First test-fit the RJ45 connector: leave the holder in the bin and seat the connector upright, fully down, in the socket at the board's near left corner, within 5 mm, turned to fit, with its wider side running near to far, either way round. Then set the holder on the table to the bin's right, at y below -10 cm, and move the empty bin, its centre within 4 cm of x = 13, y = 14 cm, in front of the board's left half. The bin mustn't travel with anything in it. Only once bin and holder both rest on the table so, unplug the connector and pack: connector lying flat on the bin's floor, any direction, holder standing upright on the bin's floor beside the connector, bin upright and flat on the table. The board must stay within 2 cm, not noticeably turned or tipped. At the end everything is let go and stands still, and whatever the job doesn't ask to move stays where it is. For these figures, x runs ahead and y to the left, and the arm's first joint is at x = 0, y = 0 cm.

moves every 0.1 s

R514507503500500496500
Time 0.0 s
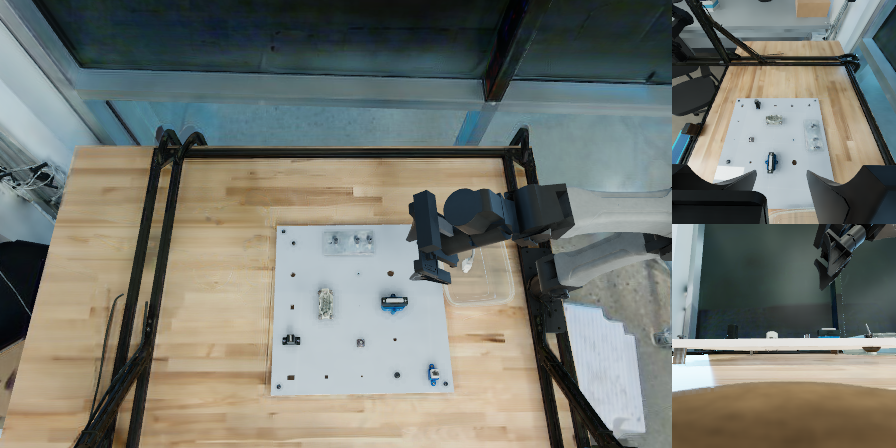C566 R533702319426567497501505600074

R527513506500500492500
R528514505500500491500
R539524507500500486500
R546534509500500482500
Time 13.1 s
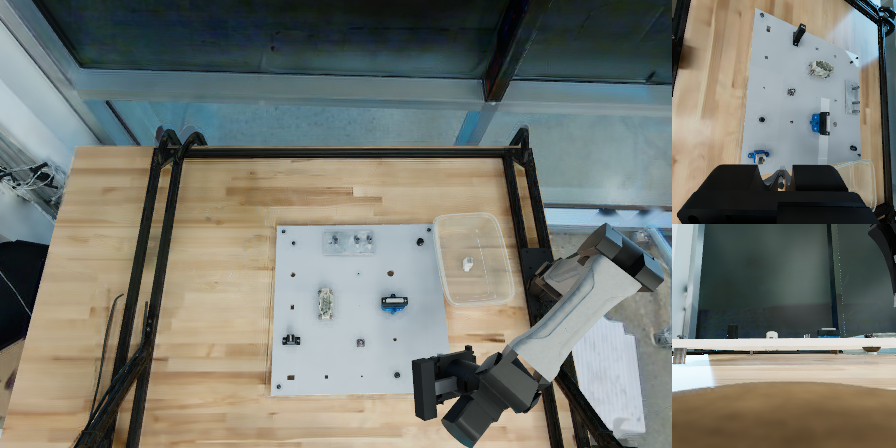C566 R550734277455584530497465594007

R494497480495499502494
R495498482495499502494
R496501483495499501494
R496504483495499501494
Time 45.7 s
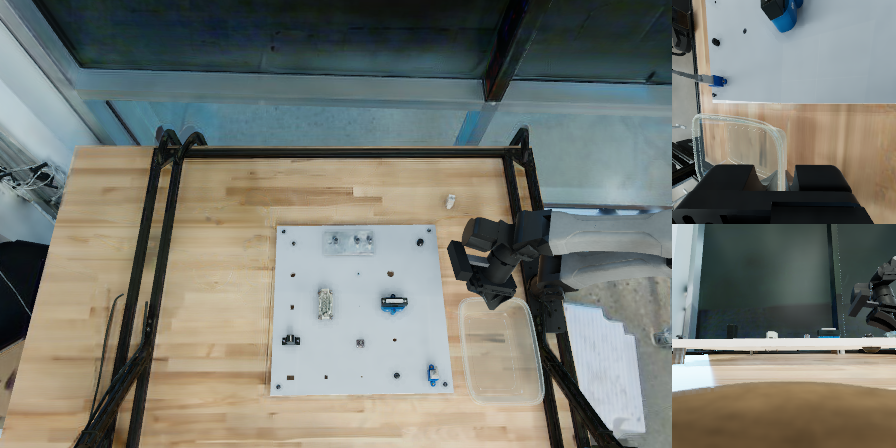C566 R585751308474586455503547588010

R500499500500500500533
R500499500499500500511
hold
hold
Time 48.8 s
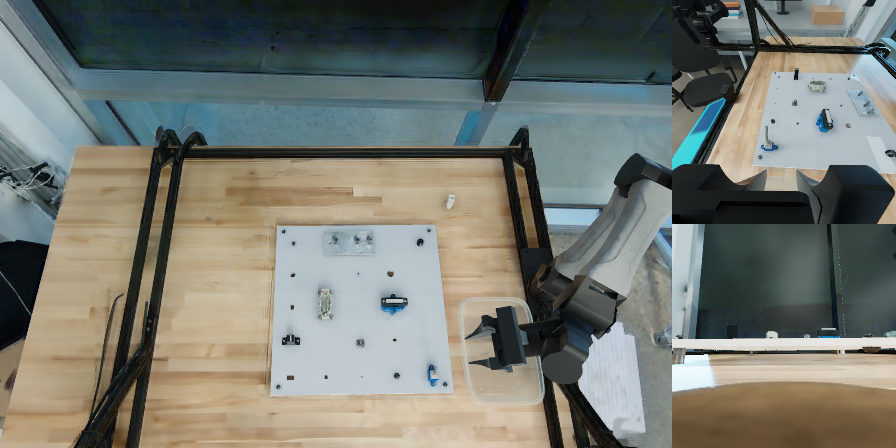C566 R564730281418557494496504600043

R478501481498507523500
R483498483496505519500
R487497484495504515500
R491499487496502512500
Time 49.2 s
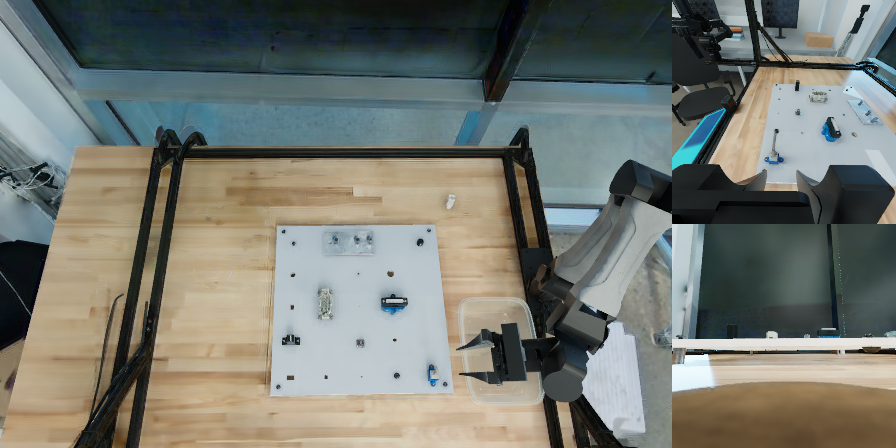C566 R559733276410543498499502600043

R494501489497501509500
R496503492498501508500
R498503492498501507500
R498504492499500506500
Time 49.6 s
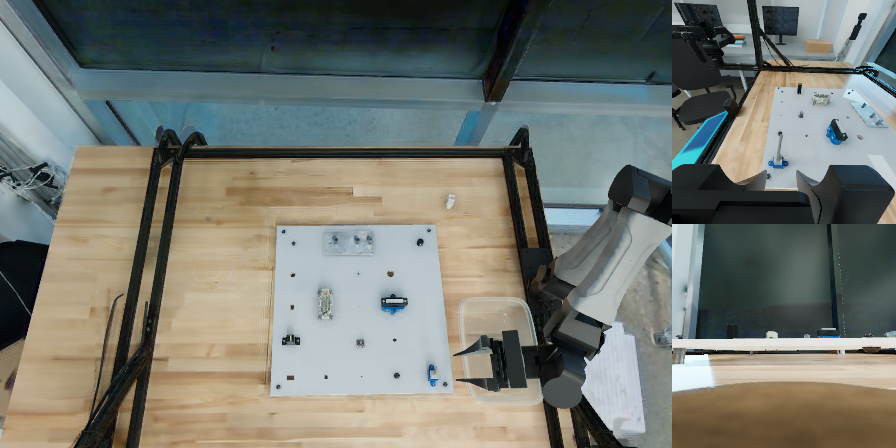C566 R558735273408539498498502600043

R499504493499500506500
R499502495499501505500
R500500497498501505500
R500498498498501504500
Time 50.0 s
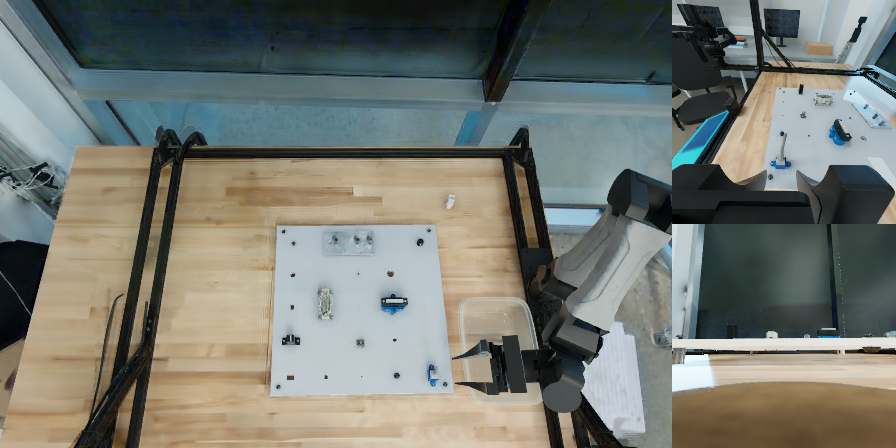C566 R558736272407538498498501600043

R500498499498501504500
R501499499498501503500
R501499499499501503500
hold
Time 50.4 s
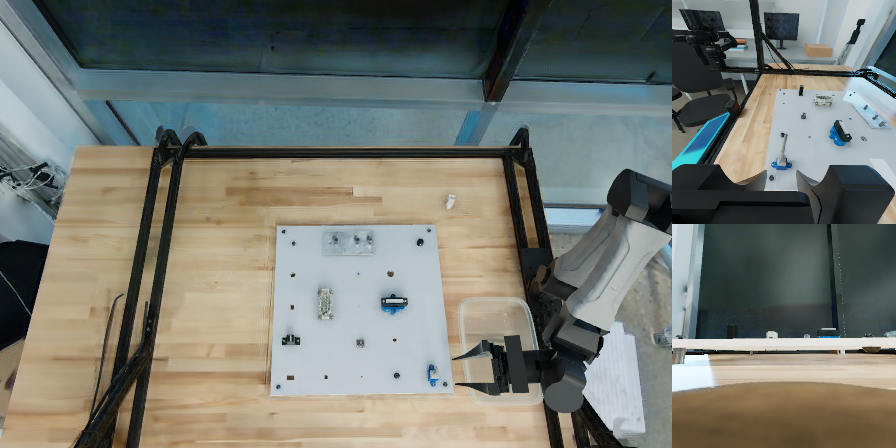C566 R558735272407536498498502600043

hold
hold
hold
hold
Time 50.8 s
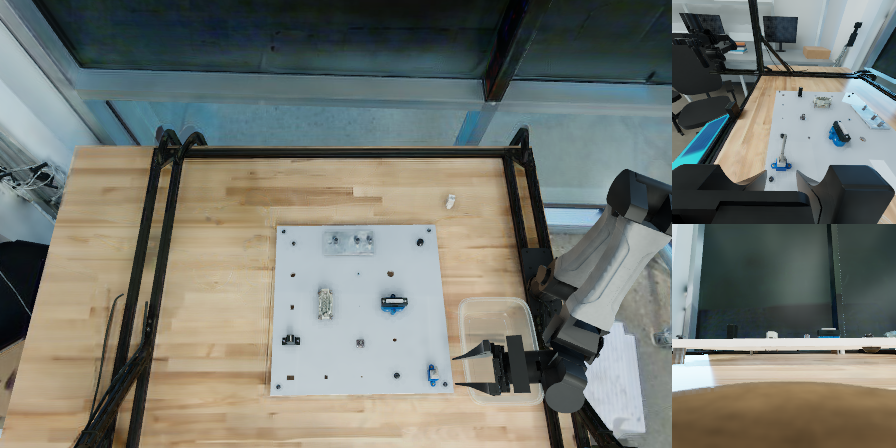C566 R558735272406535498499502600043

hold
R494502496497499501491
R488503493495498502491
R488502494495498502500
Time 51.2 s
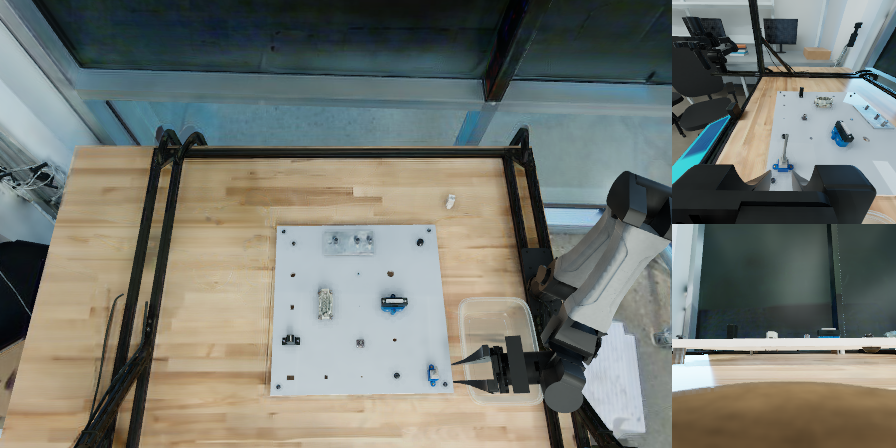C566 R557736271406533498499504600033

R486502494496498502500
R486502494496498501500
R487504495497498500500
R490505497
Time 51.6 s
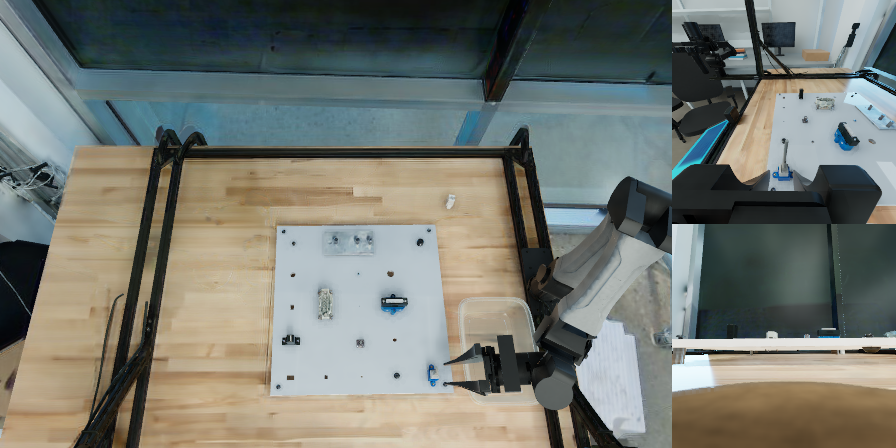C566 R554737271405531498500506600033

R491505498499498499500
R493504498500497498500
R493505499501498498500
R492505500501498497500
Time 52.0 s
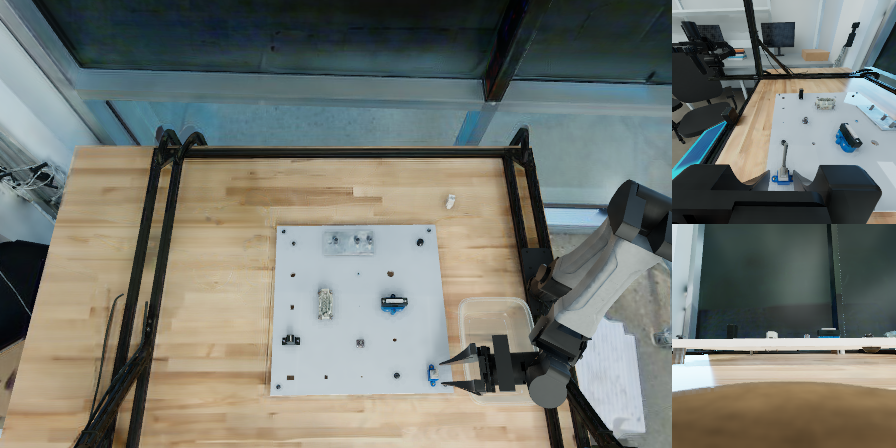C566 R552739271405531498500506600033

R493505500501498497500
R494503500
R496501497
R497500496
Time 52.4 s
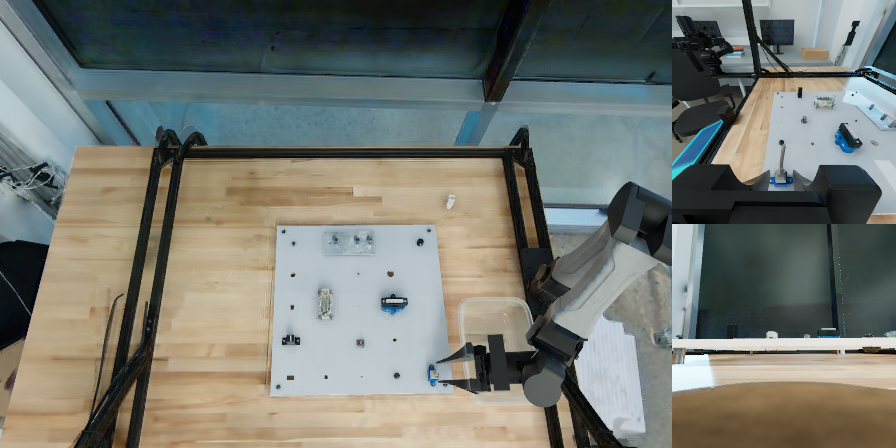C566 R551740272405532499501505600033

R497500497
R497500497500498499467
R498500497500498499467
R498499497499499500480
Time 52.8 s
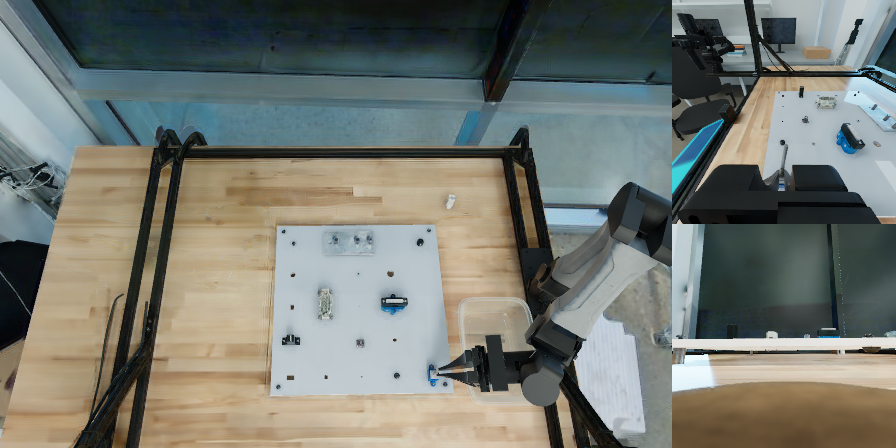C566 R550740272406533498499505600006

R499499498499499500495
R499499498499500500495
R499499498499500500495
R499499498
R499499498
R499499498
R499499498
R499499498
R499499498
R499499499
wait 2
R501496502501500499495
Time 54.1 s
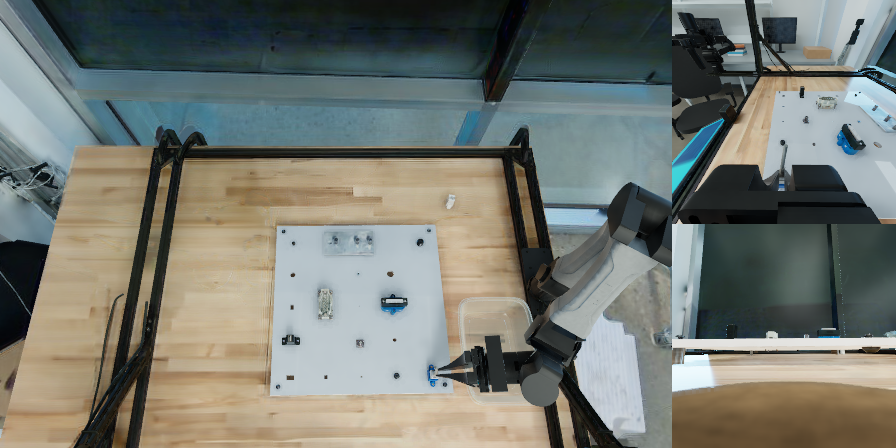C566 R550740272406533498499505600006

R503492504502500498495
R503487505502501498495
R504482506
R510476505501500499495
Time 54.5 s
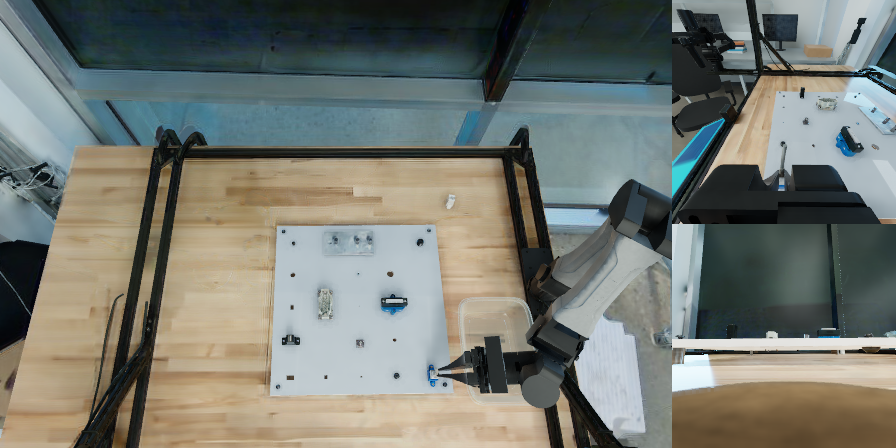C566 R550737272406535498499504600006

R517473504501499499495
R522481505505493493495
R526493506509488487495
R528504511513485483495
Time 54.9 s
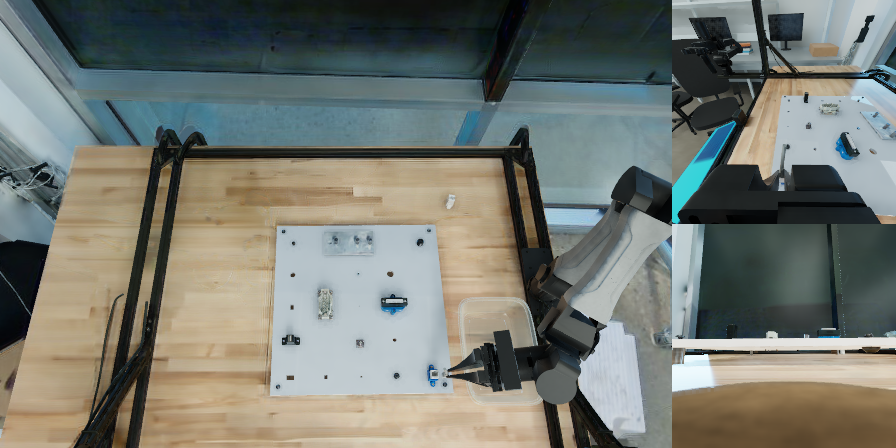C566 R553729270408539491493507600006

R529510514515483481495
R530512517516482481495
R529510519516482481495
R530509518516482481495
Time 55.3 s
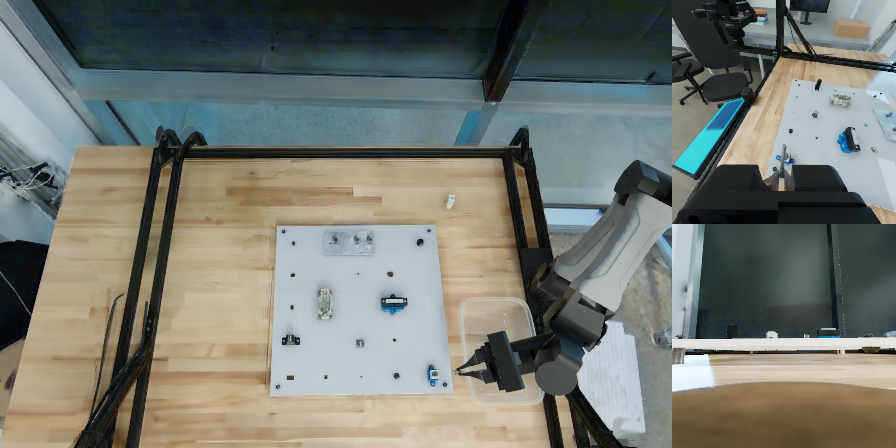C566 R560730271418555481478500598006

R530508518515482481495
R531508518515481481495
R532508519515481481495
R532507518514481482495
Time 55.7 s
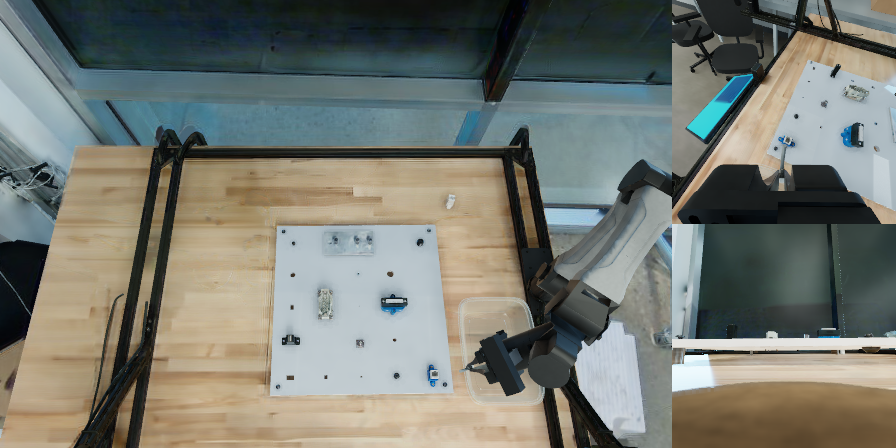C566 R566731273433570475462497593006

R532506518514481482495
R531505519513481482495
R530505519513481482495
R529507519514481482495
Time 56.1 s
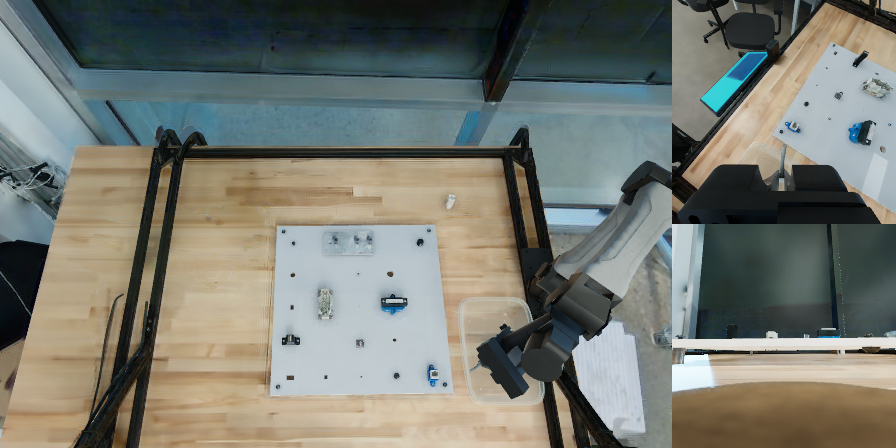C566 R571731275447580471450498586006

R529509518514480482495
R529510518514480482495
R528509518514481482495
R526508518514481482495
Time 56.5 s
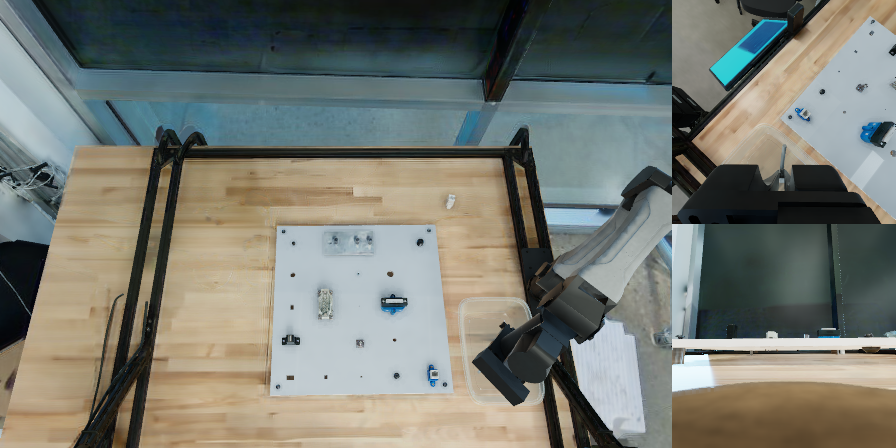C566 R577733277467590472435500576006

R523507518513482483495
R523509519514482485495
R523510519516482488495
R524514518517481490495
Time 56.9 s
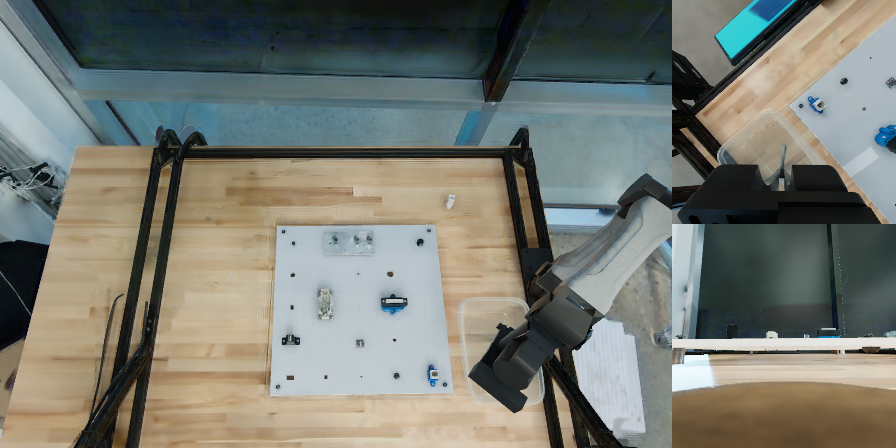C566 R581735279482596476426503568006

R523515518518480492495
R522518515518479493495
R520521516519479493495
R518523517519479493495
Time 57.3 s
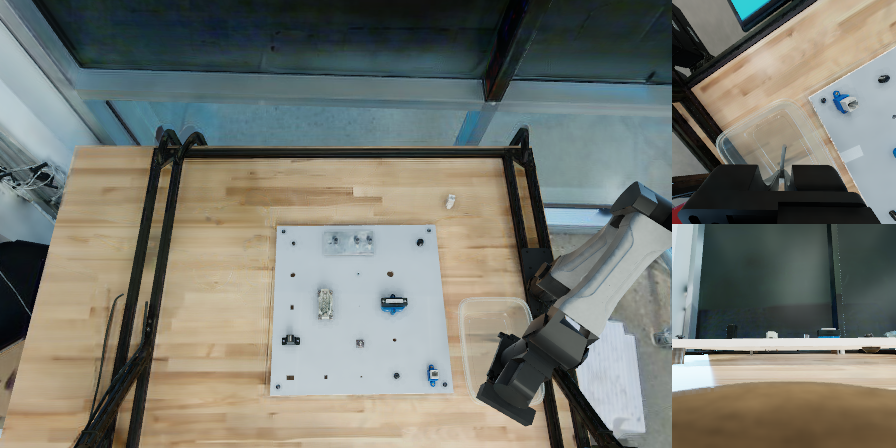C566 R587741280495599488415502552006

R518524518519479494495
R516524519518482495495
R514523519517484496495
R508521518513489499495
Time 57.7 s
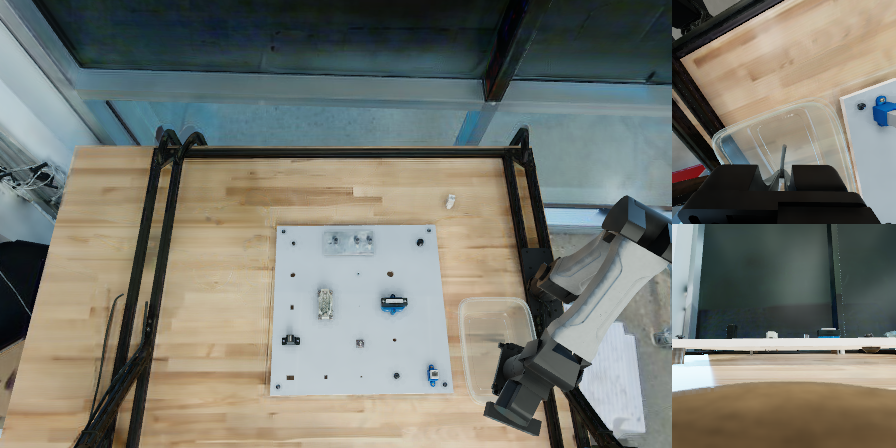C566 R591747280503600498409504541006

R504519516509492501495
R501514514506494503495
R500513512505495504495
R499513511505495504495
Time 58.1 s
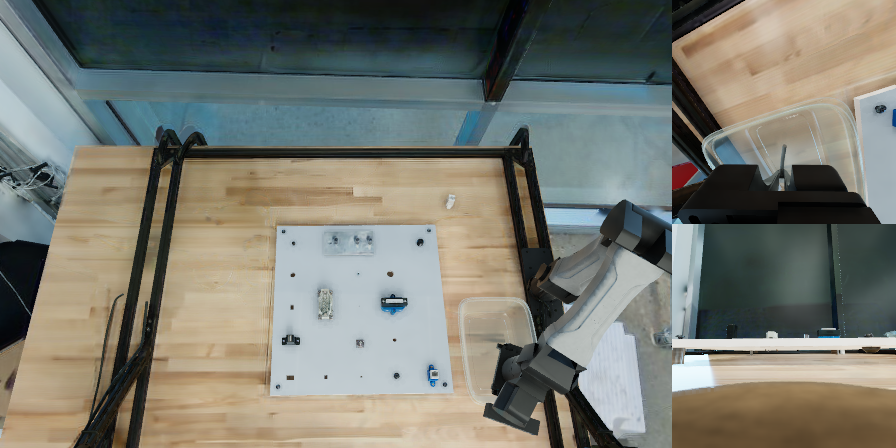C566 R592751281505600500408505539006

R499514511506495504495
R501514513506495503495
R502513514507495503495
R503512516507495502495
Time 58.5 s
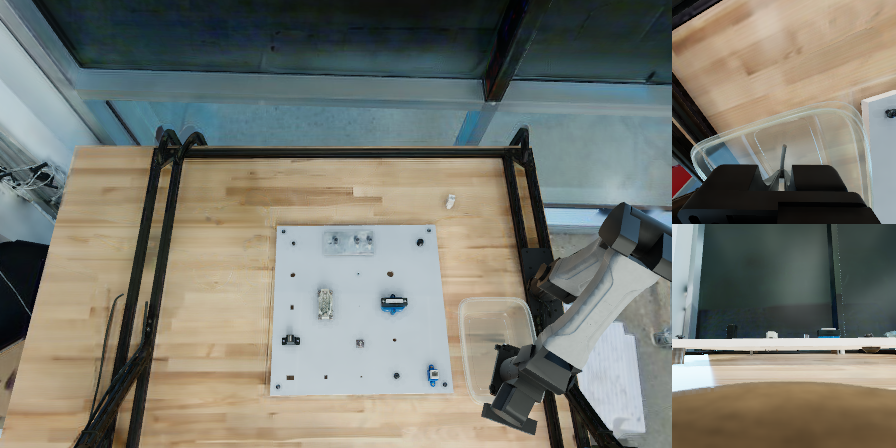C566 R592754282506600501408505539006

R502510515507495502495
R502508515507495503495
R501506514506495503495
R501505514506495503495
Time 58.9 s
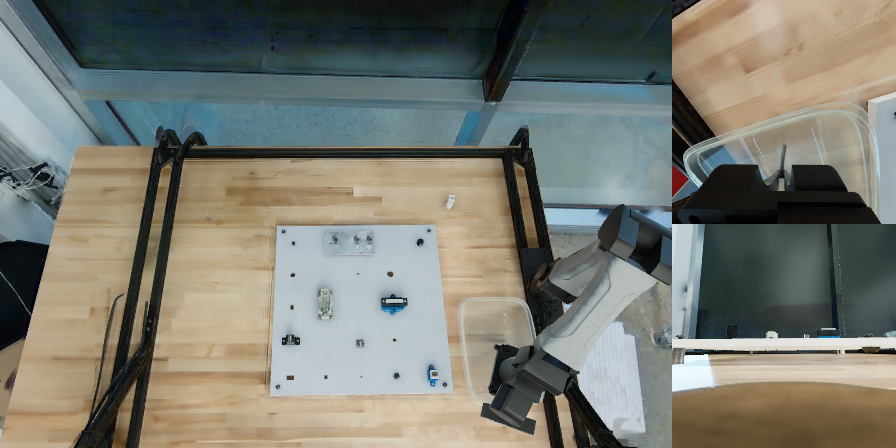C566 R592755282506600502408505539006

R501504514506495503495
R501504514506495503495
R501503512505496502495
R500501508504497502495
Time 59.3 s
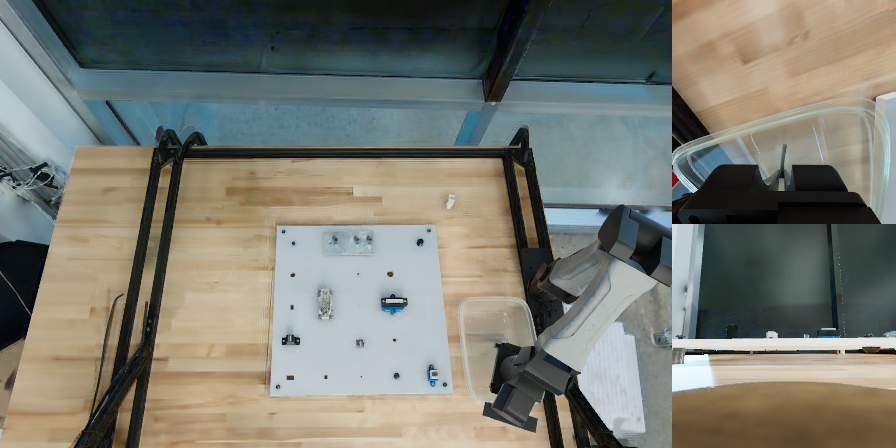C566 R593756284504600505407502536006

R500500506503499501495
R500500504
hold
hold
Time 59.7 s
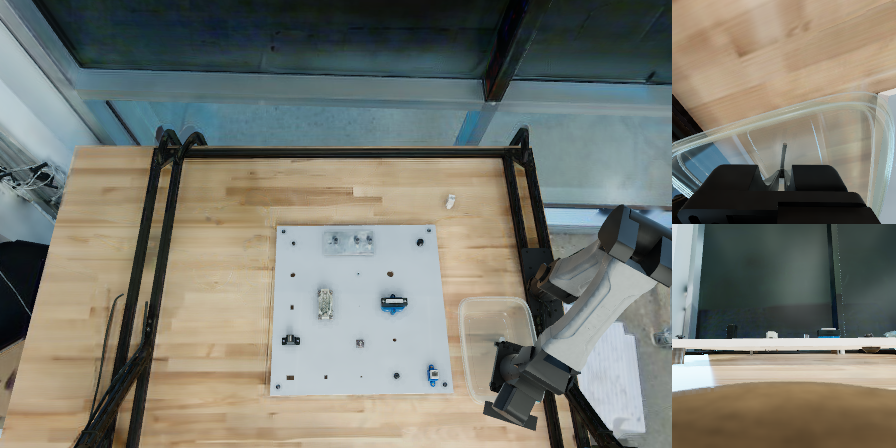C566 R592757285503600507406500535006

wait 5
R501499500500500500519
R501499500500500500519
R501500499499500500518
hold
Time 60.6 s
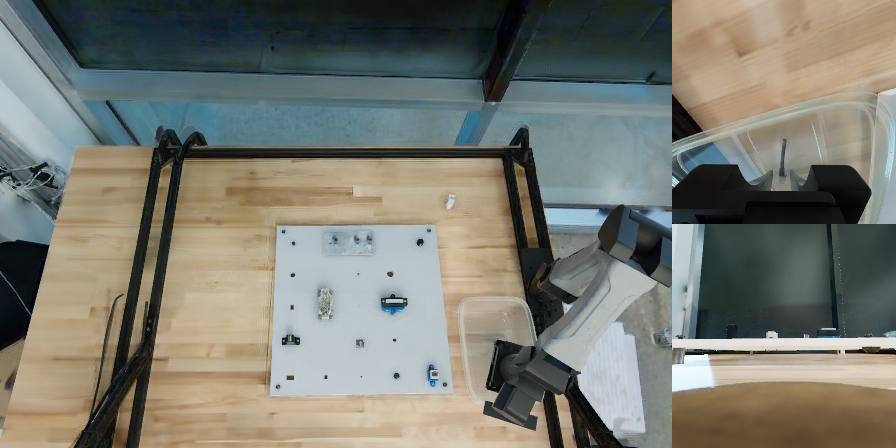C566 R592757285503600507406500535025

hold
hold
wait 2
R503485503501500499500
R507471508504500497500
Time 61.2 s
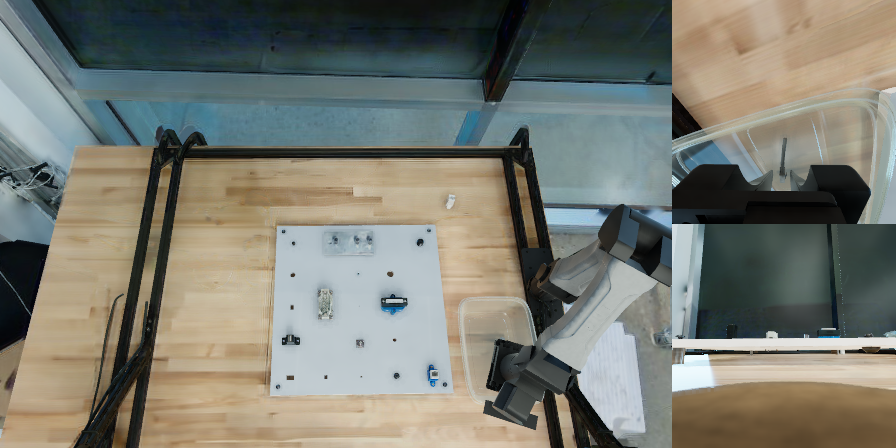C566 R593756286504600508406500535025

R506457508503500497500
R502448504
R497453506498503501520
R495460512497506502520
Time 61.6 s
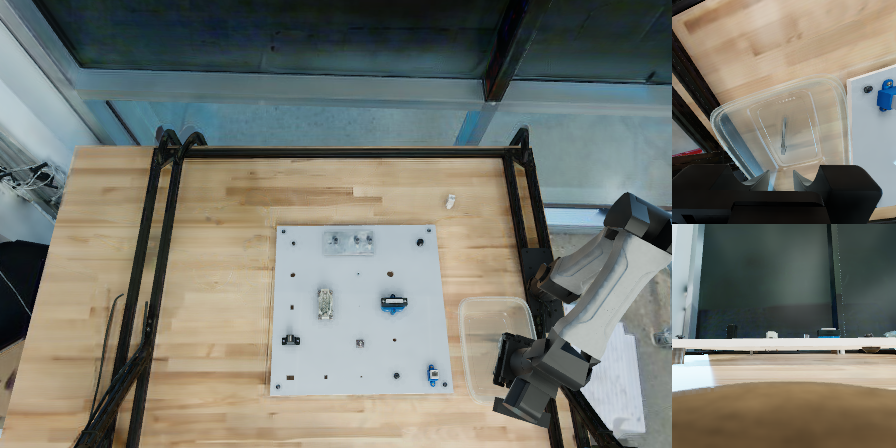C566 R593744286503600508406500535034

R493472524495511503510
R489479530494516504500
R488485535492517505500
R490491540493516504500
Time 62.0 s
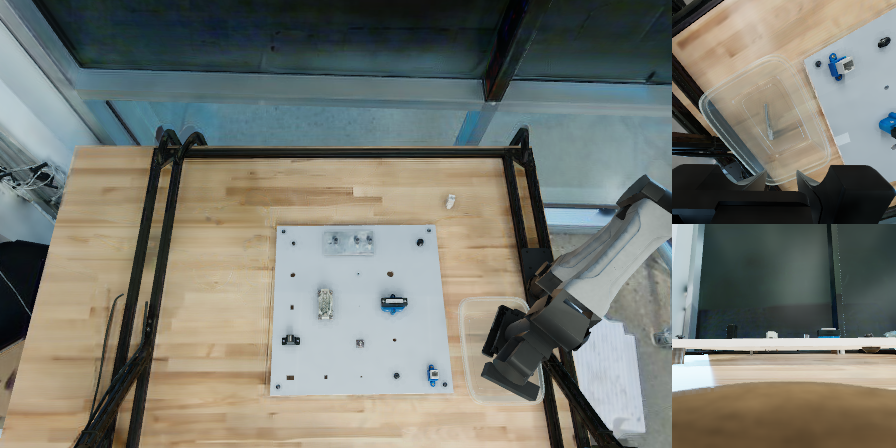C566 R588736296496600499415497552044

R493495543494516503500
R493496541493515502500
R492496538492514503500
R492497537491514503500
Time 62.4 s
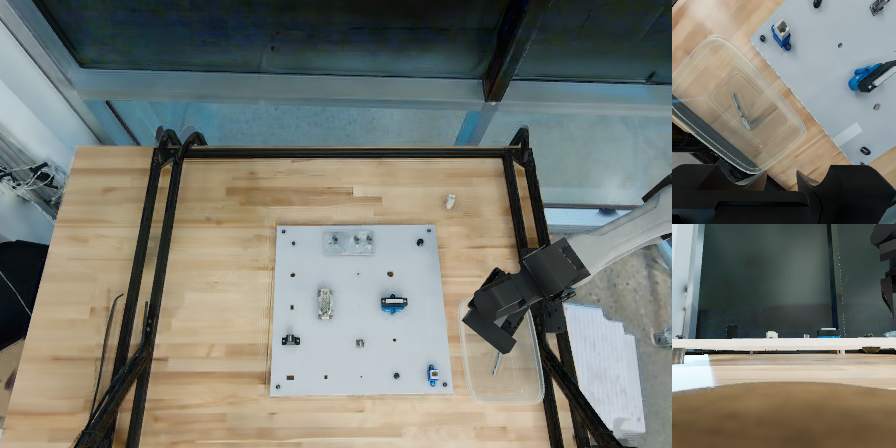C566 R584734311489599494429496570044

R492498536490514504500
R492499535490513504500
R490499535490513506500
R488500535490514507500
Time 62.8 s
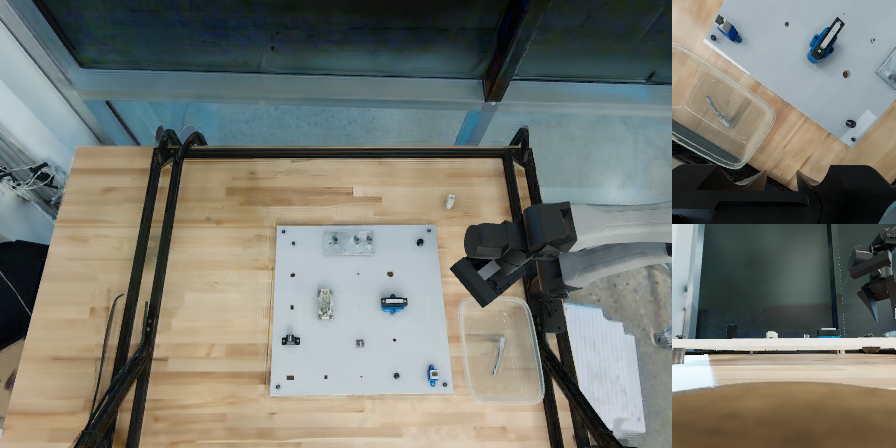C566 R582733323484598491445499584044

R485500537492515508500
R482500538495515509500
R481500529497510507500
R478499531498510508500
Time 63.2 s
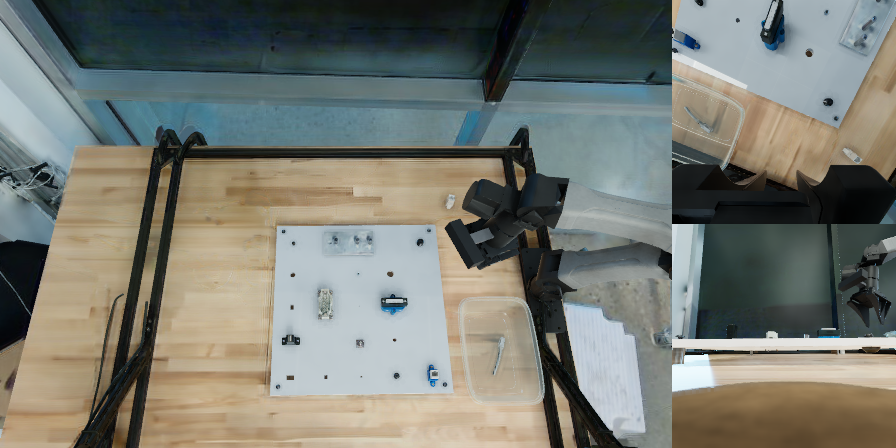C566 R582734335480597489464503593044

R477498537499513509500
R477496535500512509500
R477496539501514510500
R477497542501515510500
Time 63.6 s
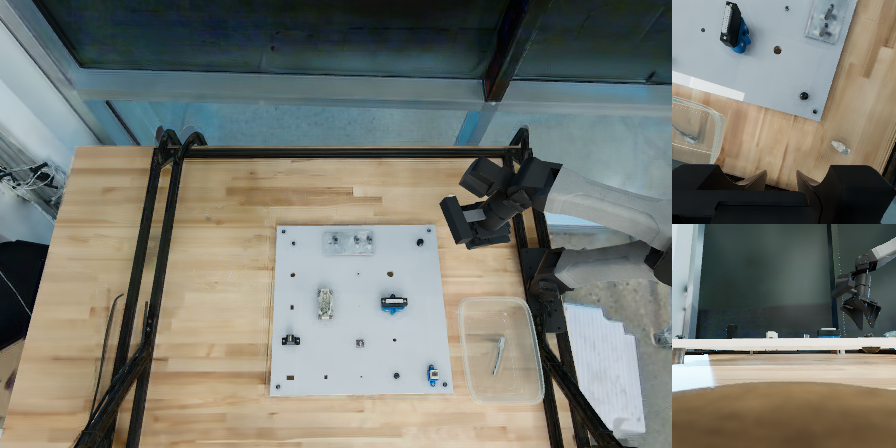C566 R579735345476597492480504598044

R479497537501513509500
R479498542502515509500
R479499544501516509500
R481498539501514509500
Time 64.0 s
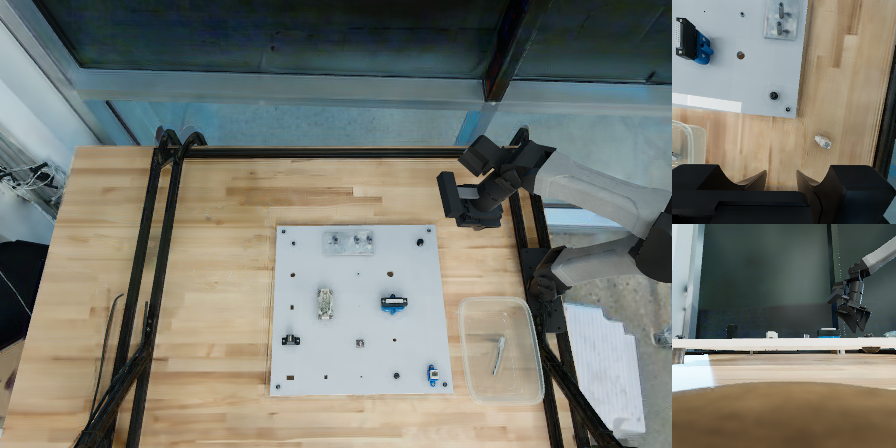C566 R577737356472596496496503600044

R482499543502517509500
R481499544502518509500
R482499541501517508500
R482500541502516508500
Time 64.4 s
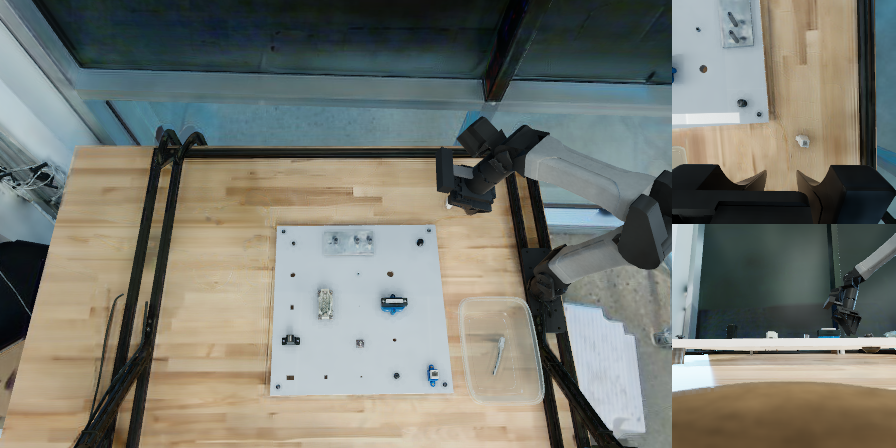C566 R575738366469595501512503599044

R483500537502514508500
R484501535502514508500
R485500532502512508500
R487503523502508506500
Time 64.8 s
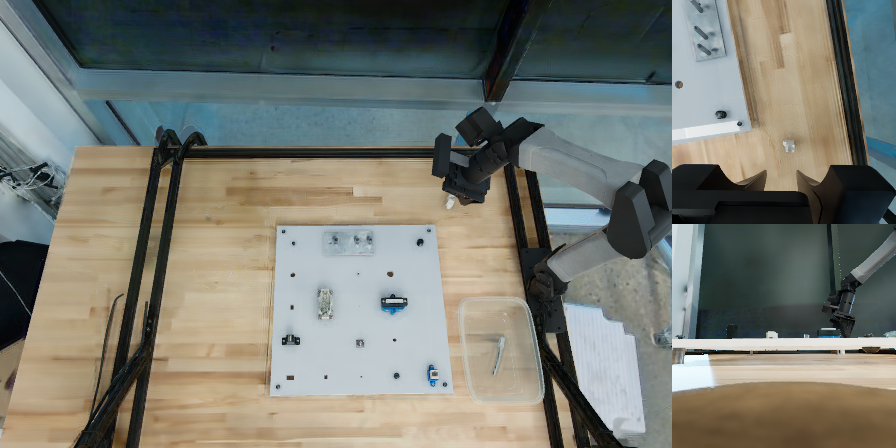C566 R574740373467594505522503597044

R489505517501504505500
R490506513501503504500
R493508510500502504500
R495510508499502503500
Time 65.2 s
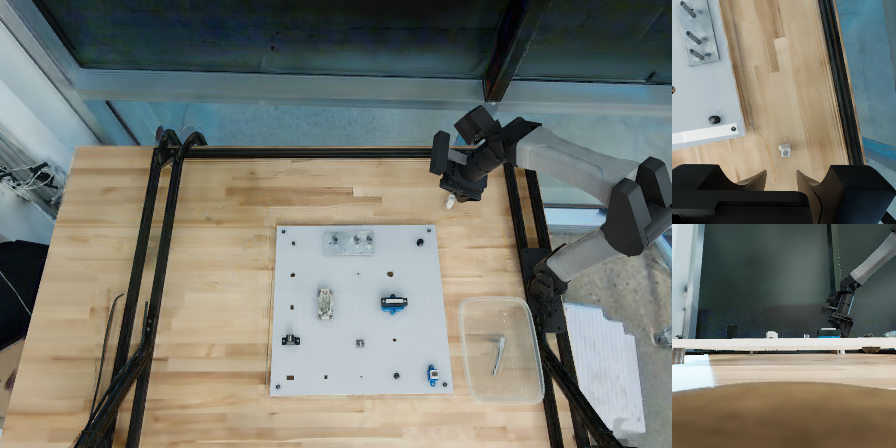C566 R572741375466594506523502597044

R496512506498502502500
R498515505497501501500
R498513504498501502500
R497510505
